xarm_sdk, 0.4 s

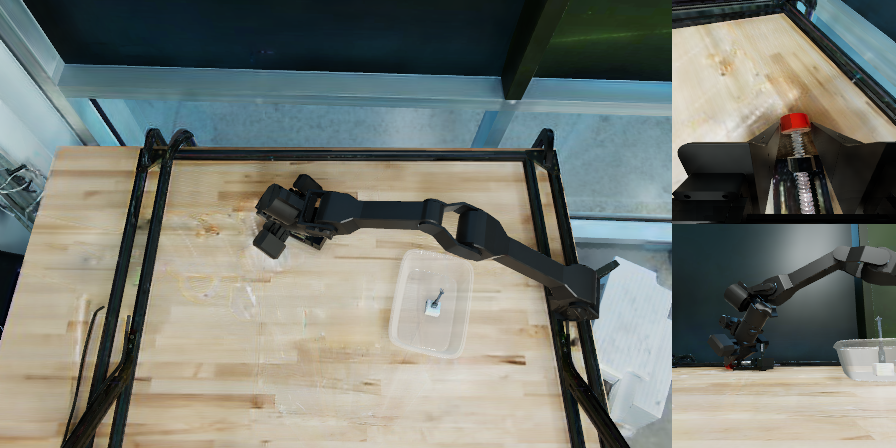R 617 -202 27, 51 -46 -73, -53 -83 15, 34. Camera 474 304 1036, 1 -43 -90, -100 -1 0
arm.set_servo_cartesian([617.5, -202.2, 26.8, 168.5, -42.1, -24.7])
arm.set_gripper_position(331)

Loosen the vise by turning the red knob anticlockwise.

arm.set_servo_cartesian([616.4, -203.9, 26.5, 190.6, -42.6, -39.4])
arm.set_gripper_position(275)
